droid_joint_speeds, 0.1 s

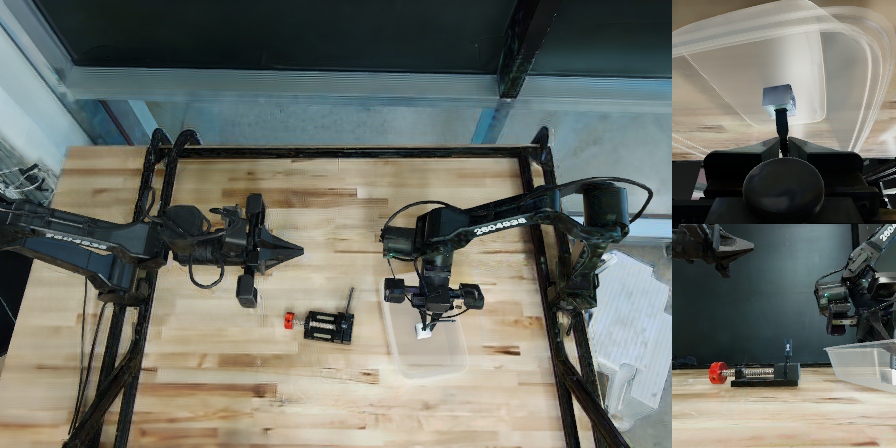R joints -9 104 57 -48 -42 -97, 294 71 59, 5 68 -73, -100 7 0, 8. Camera 455 317 1042, 2 -43 -90, -100 -2 -2

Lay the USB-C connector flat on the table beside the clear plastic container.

[0.00, -0.17, 0.21, -0.36, 0.00, 0.00, 0.98]
